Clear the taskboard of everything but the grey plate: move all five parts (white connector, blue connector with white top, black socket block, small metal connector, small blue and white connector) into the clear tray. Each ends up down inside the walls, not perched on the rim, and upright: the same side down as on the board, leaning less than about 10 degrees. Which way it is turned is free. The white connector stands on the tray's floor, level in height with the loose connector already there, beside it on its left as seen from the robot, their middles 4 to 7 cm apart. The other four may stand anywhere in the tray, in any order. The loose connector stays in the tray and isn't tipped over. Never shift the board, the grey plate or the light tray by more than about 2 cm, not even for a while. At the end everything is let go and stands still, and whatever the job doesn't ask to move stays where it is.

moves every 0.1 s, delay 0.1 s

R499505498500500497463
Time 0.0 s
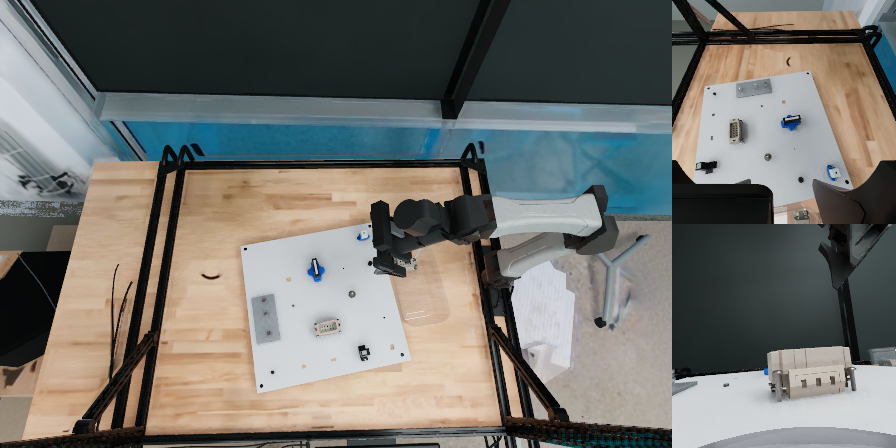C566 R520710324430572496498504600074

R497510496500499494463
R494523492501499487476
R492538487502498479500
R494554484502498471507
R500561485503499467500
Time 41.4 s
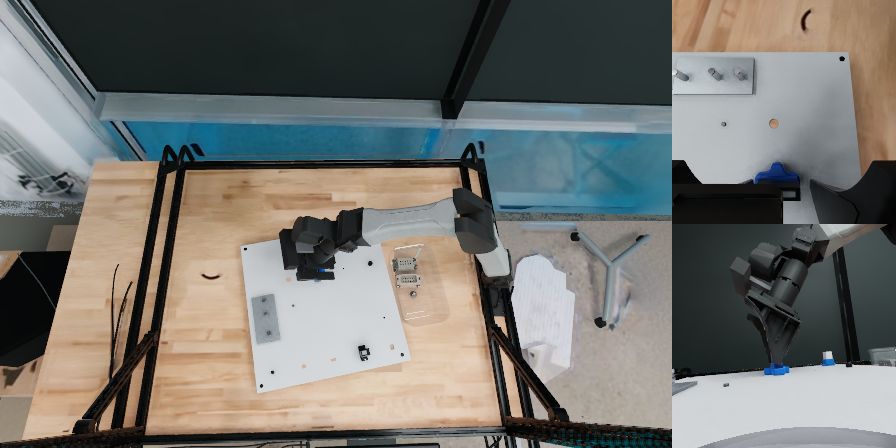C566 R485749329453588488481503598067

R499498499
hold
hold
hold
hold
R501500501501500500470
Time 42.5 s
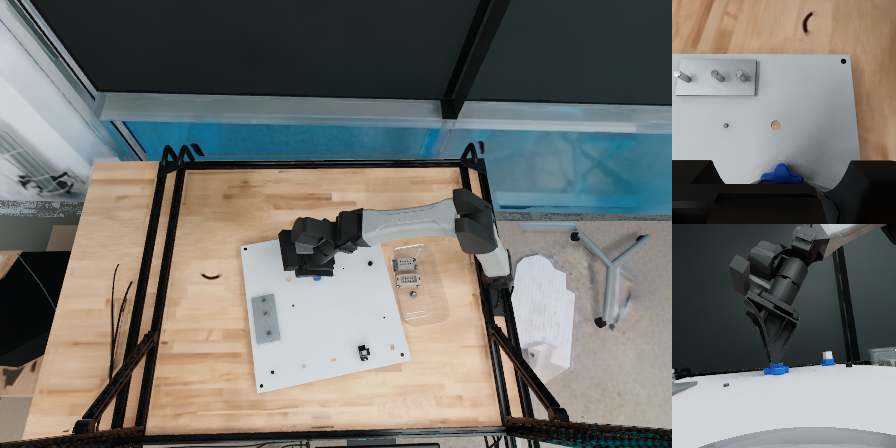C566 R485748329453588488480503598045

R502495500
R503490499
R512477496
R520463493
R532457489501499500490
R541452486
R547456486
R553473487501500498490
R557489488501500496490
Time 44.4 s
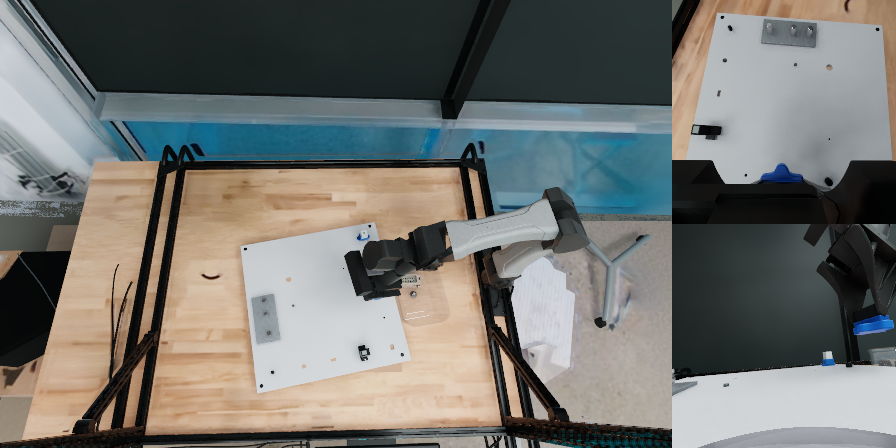C566 R525734311453587485472502596045

R540499494501501500490
R543504495
R547507494502502497490
R544512494502502498490
R540518497502503498490
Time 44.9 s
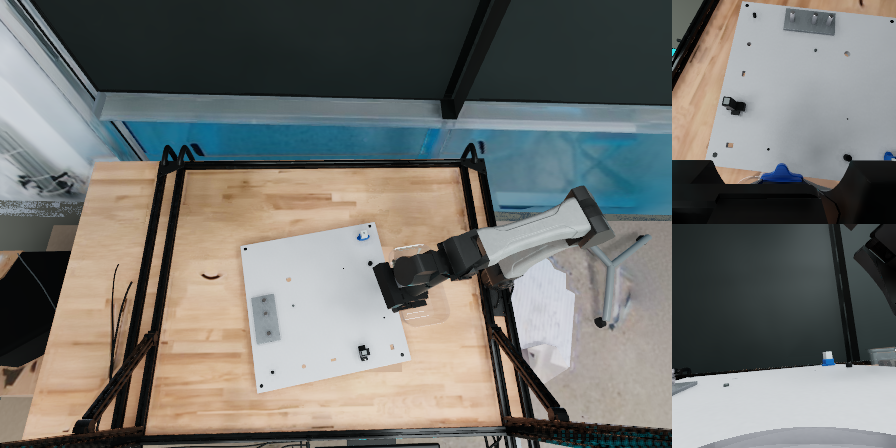C566 R538733304452586483469501595045

R531529502502504497490
R519532504501504499490
R506522505500504501490
R499518503500503504490
R495514501499503505490
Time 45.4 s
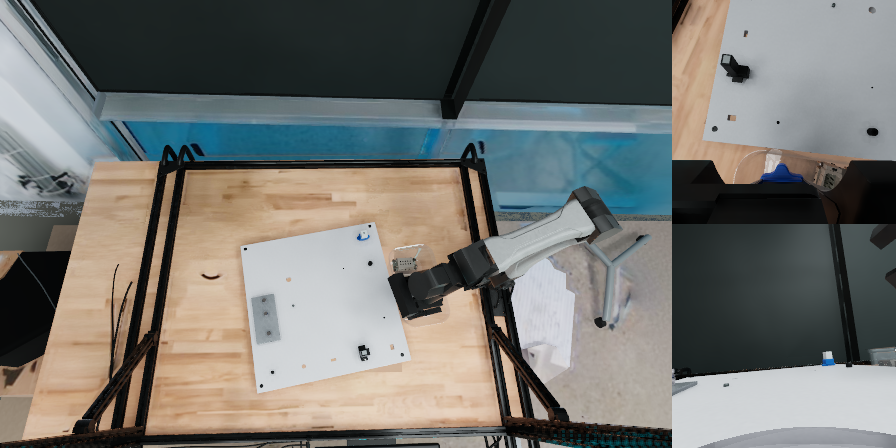C566 R547744304457589485470501595045

R496517502500502504490
R498517502500502502490
R498516502
R499515502
R501515503
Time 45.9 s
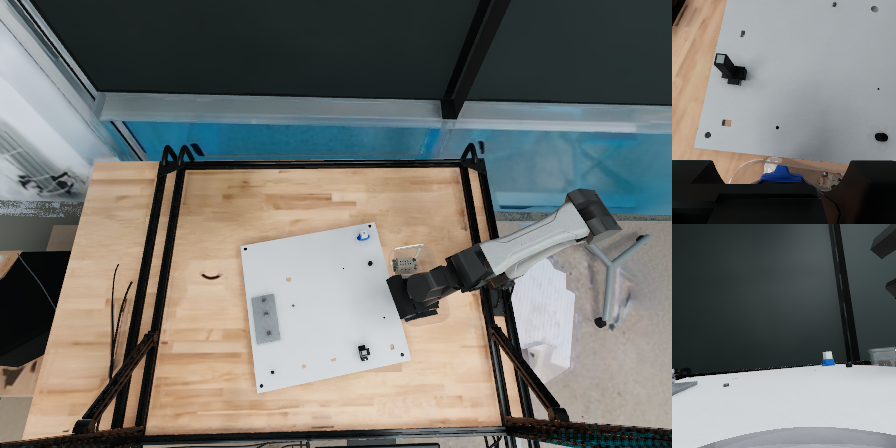C566 R546749304454587485471501596045

R501512503
R502512503500501500490
R502513502499500500490
R504513502
R504511502
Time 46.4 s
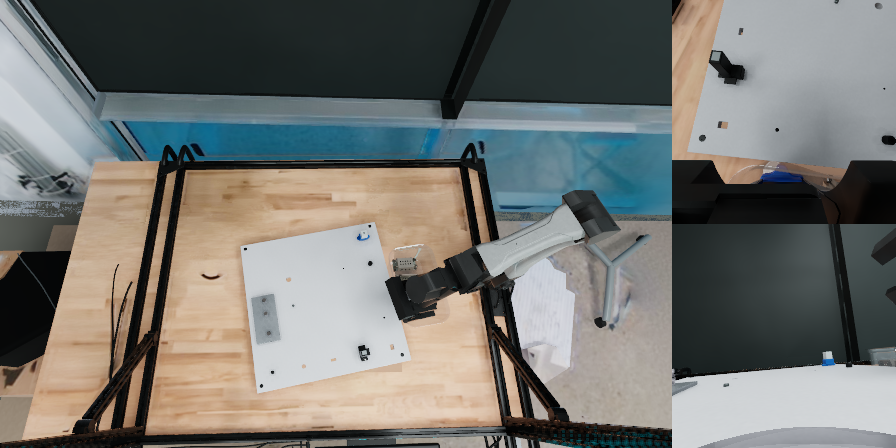C566 R545752304453587484471501596045

R504508501
R503506501
R504506502
R505506503
R505506502
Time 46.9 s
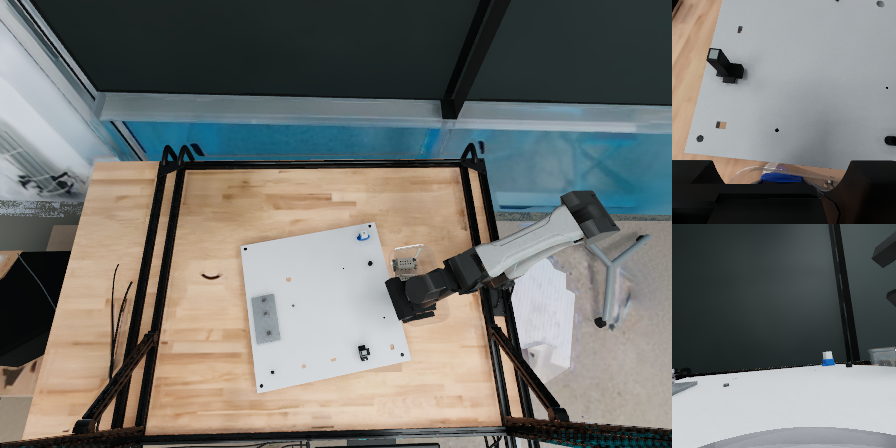C566 R545753304453587484471501596045

R505505502
R503503501
hold
hold
hold
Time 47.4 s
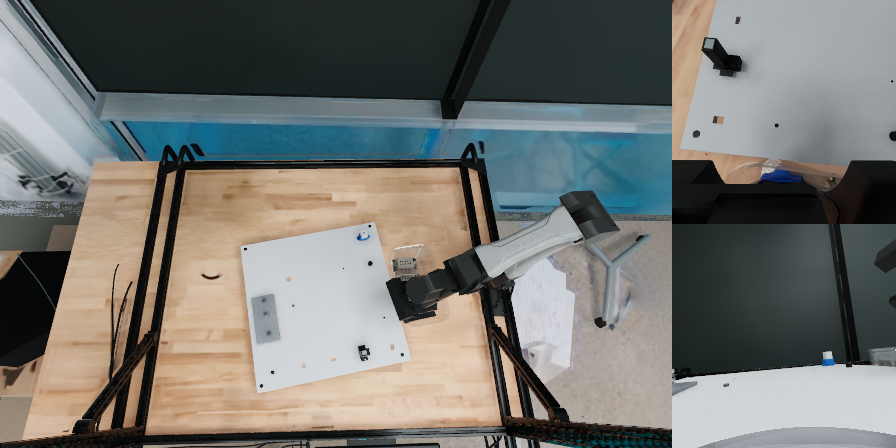C566 R546754304454587484470502596045

hold
R500499501500500500514
R500499501500500500511
R500499501500500500508
hold
hold
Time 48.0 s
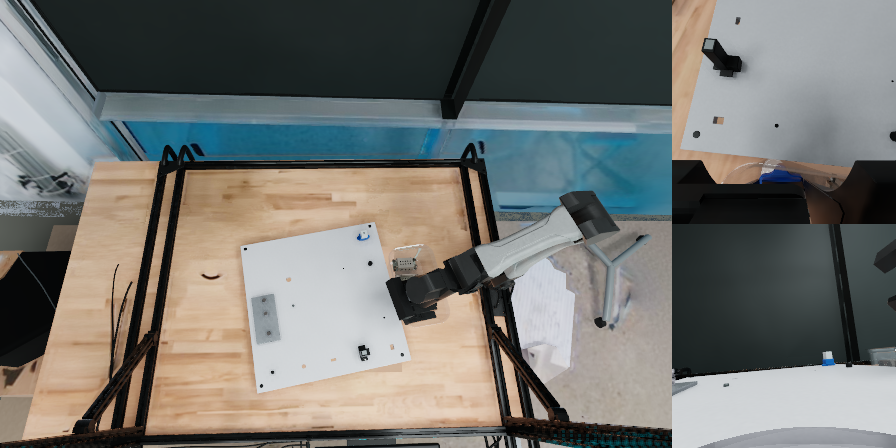C566 R546754304454587484471502596053

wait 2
R502493501
R503487501
R504472499
R504459497
R492452485500500498480
R482454475501502496480
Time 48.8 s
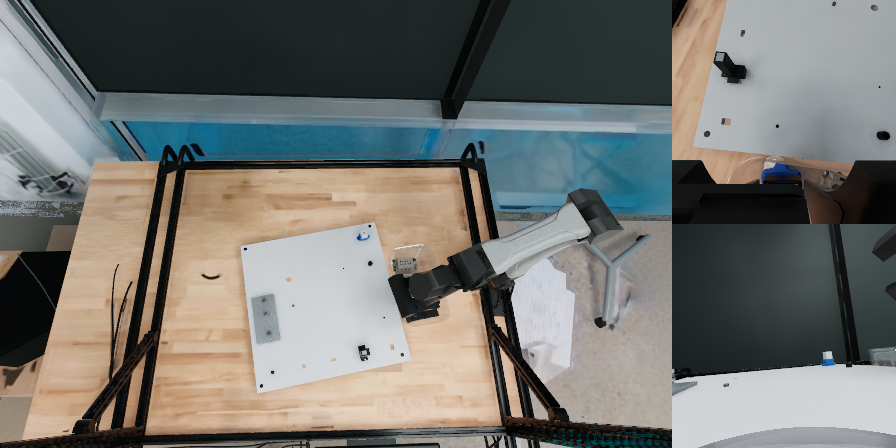C566 R544744303451586483470502596044

R479472468502502492490
R480491469504504488509
R482502474506506487500
R489503483506506489500
R486500481506506491500
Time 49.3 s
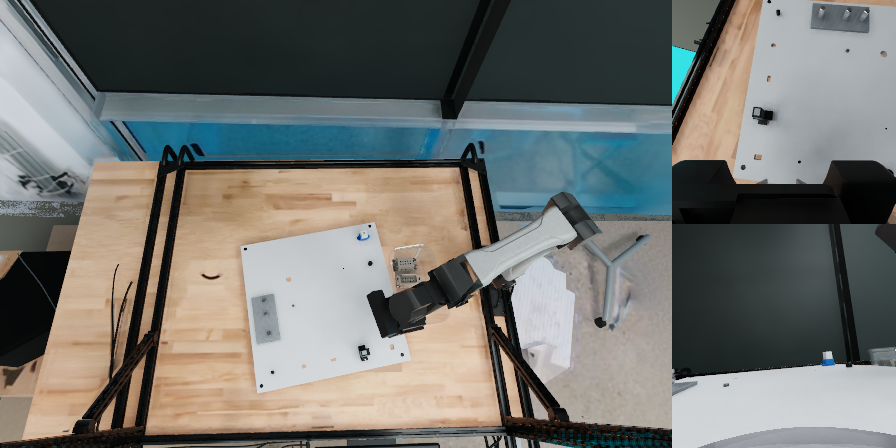C566 R533737289458589482470505595034

R484499481505506492500
R481499478505506492500
R485501481505505493500
R493502488506505493500
R496503491506504494500
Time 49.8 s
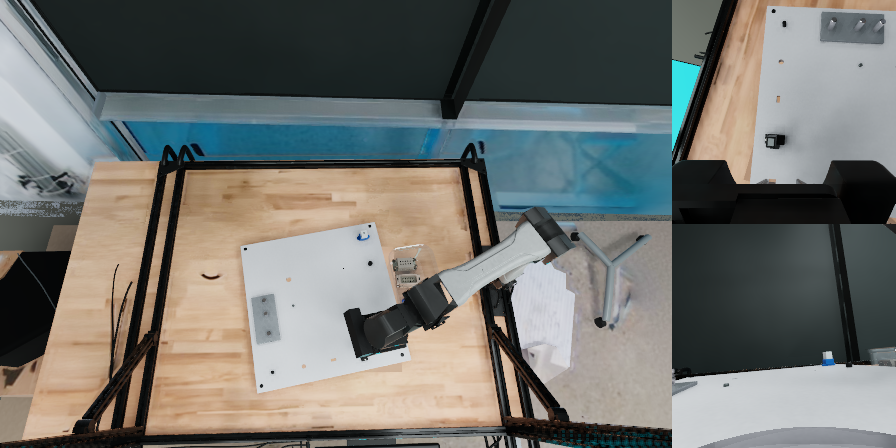C566 R524735281462591485474505596034

R497503492506504494500
R497504493505503494500
R497504493505503495500
R498504494505503495500
R498504494505502496500
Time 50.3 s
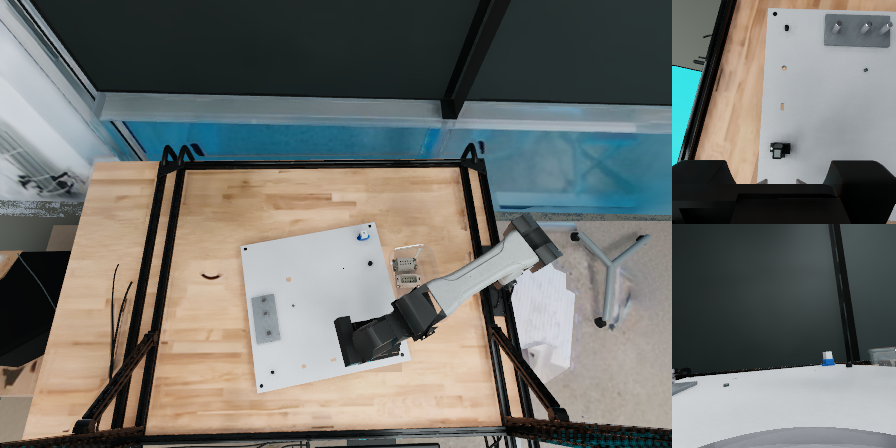C566 R521735278465593487476505597034

R498504493505502496500
R498504494505502496500
R500504496504502496500
R502504498504502497500
R504505500504502497500
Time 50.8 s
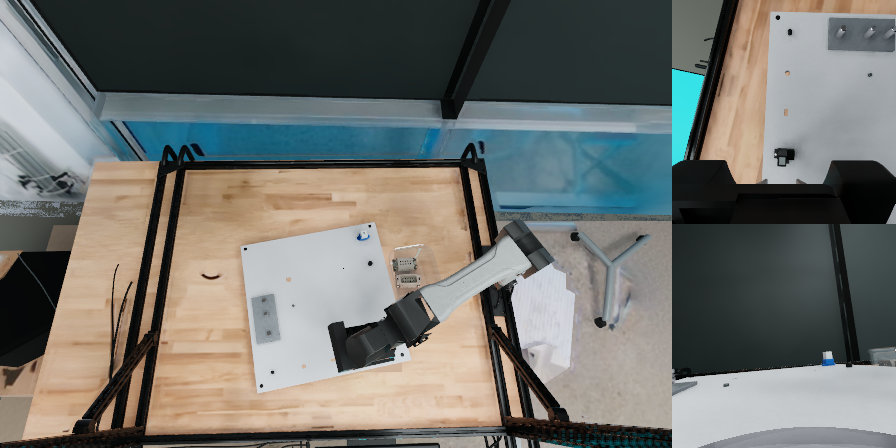C566 R519735276466593487477505597034

R503505500504502497500
R503505499504502497500
R503504499504502497500
R503504499504501498500
R502503500503501499500
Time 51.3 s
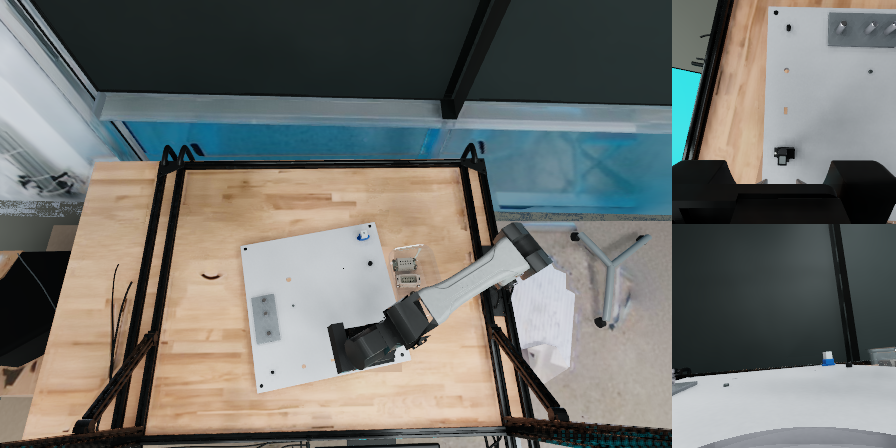C566 R520736276468594490478503597034

hold
hold
hold
hold
hold
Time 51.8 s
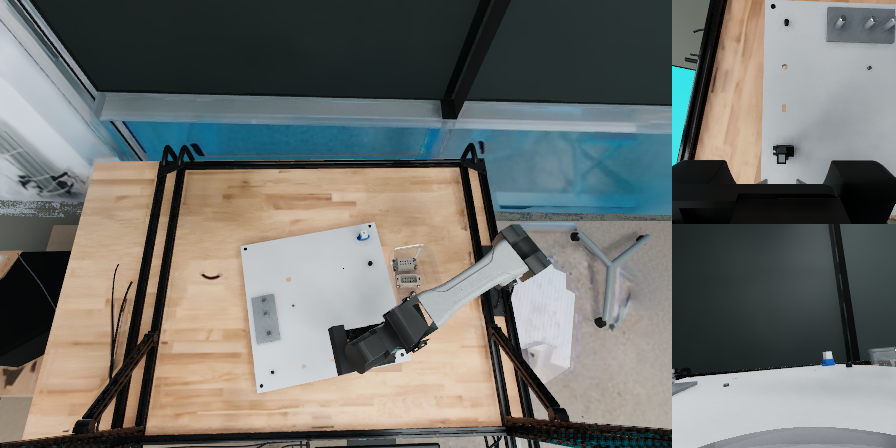C566 R520736276469595492479501598034

hold
R498504499499501500500
R496509499
R493517498499503500500
R490522497499503500500
R488524497499504501500
R490521498499503502500
R491518499499503502500
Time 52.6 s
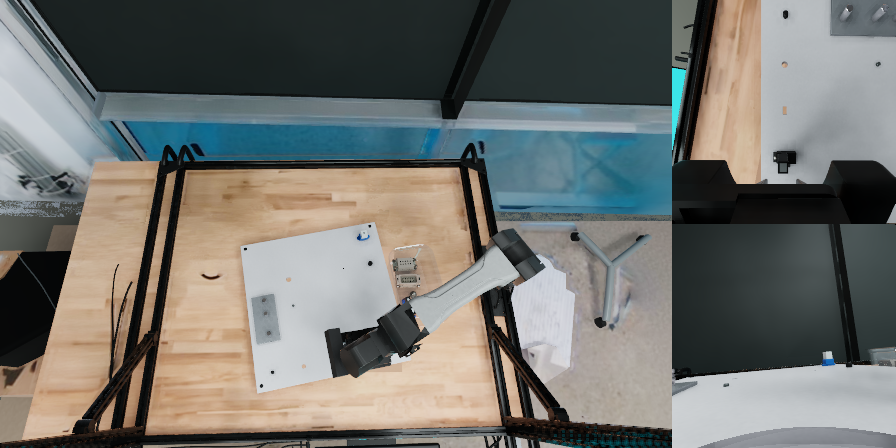C566 R518742275470595493481501598034

R492516499499502502500
R492516499
R493517500
R494517501
R495514501
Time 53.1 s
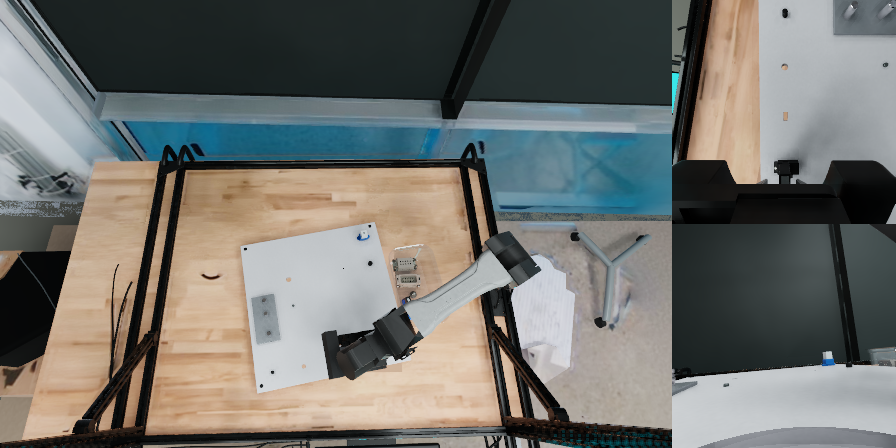C566 R517745274470595493482501598034

R495513501
R495512501
R496511502
R497510502
R498509503
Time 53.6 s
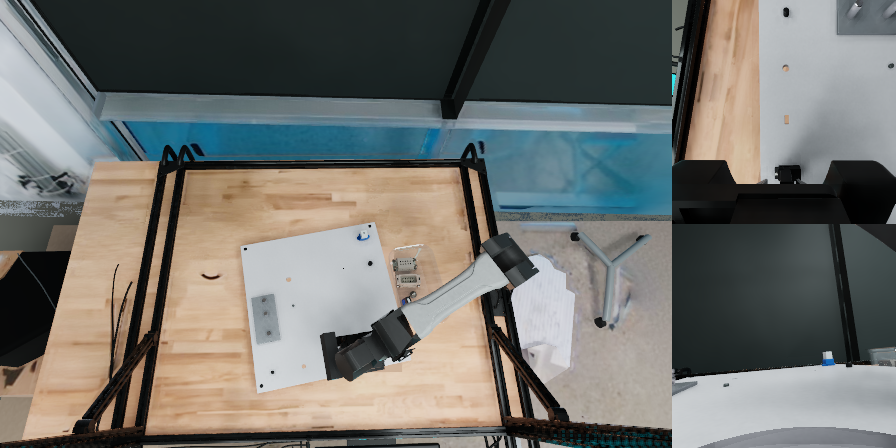C566 R516746274469595493482501598034

R498509503
R498509503
R498507503
R497503502
R497501501
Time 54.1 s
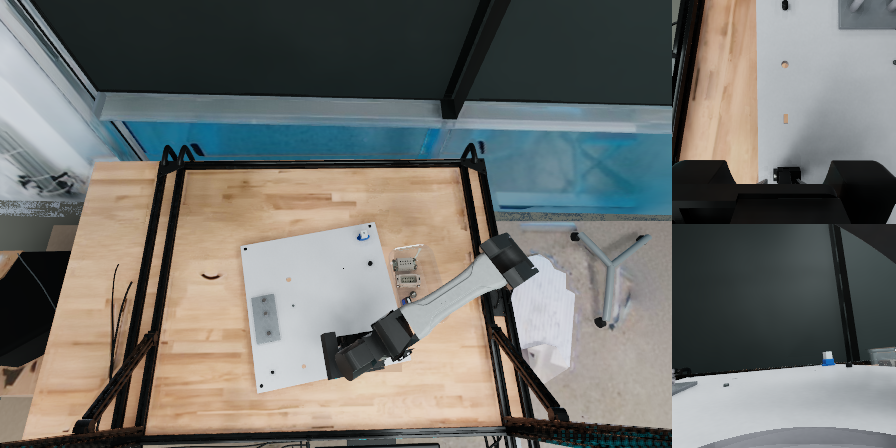C566 R516748274469595493482501598034

hold
hold
hold
hold
R501500501500500500473
